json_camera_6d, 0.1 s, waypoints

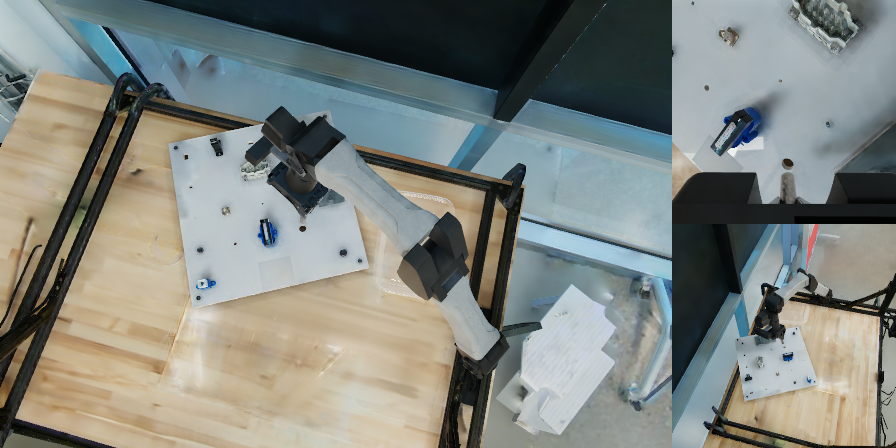R -60 -23 874, -31 33 89, 58 -68 45, 13. Camera 945, 0 -25 -97
{"arm": {"position": [-0.060, -0.023, 0.874], "rotation": [-0.755, -0.656, -0.018, 0.579, -0.679, 0.452], "gripper": 0.013}}

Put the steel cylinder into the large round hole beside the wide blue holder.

{"arm": {"position": [-0.061, -0.020, 0.875], "rotation": [-0.760, -0.649, -0.010, 0.570, -0.675, 0.467], "gripper": 0.000}}
